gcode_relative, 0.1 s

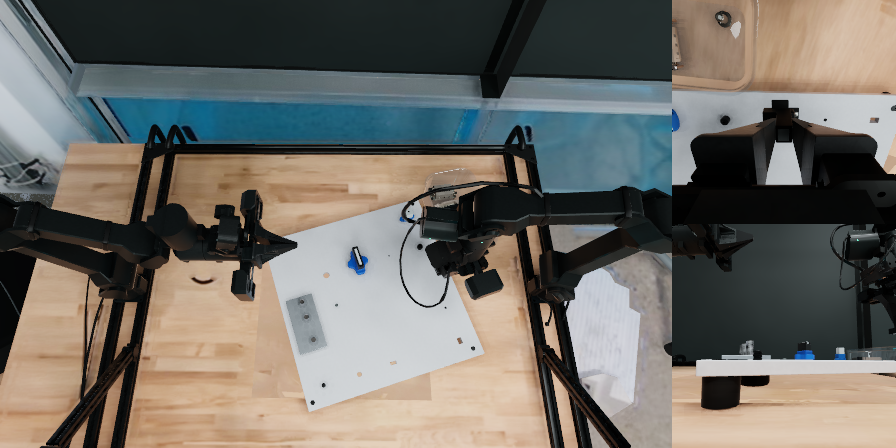R 210 -24 120, -1 0 -100, -33 94 0, 13. Camera 460 311 1030, 1 -42 -91, -100 -1 0

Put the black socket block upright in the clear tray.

G91 G1 X-4.4 Y-13.1 Z0.5 A0.0 B0.0 C0.0 S0.0
